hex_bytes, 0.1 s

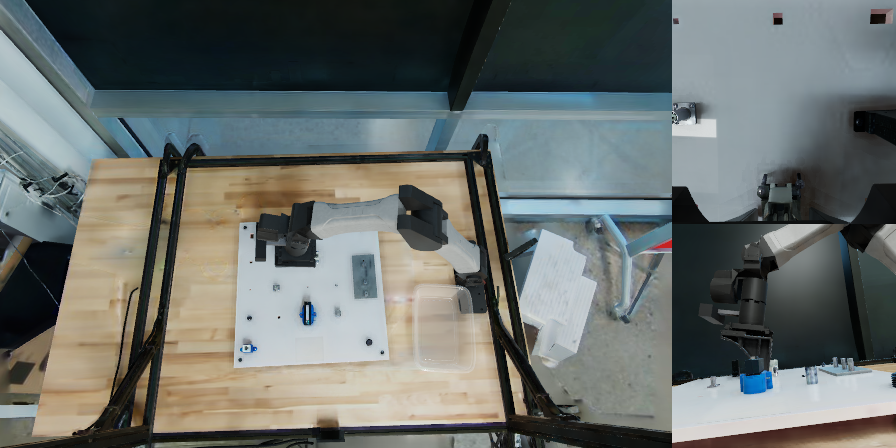R -69 1051 334, -19 98 -2, -4 1 100, 44. Camera 1094, 0 93 38, 100 0 0

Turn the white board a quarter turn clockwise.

8008008008008008006FE
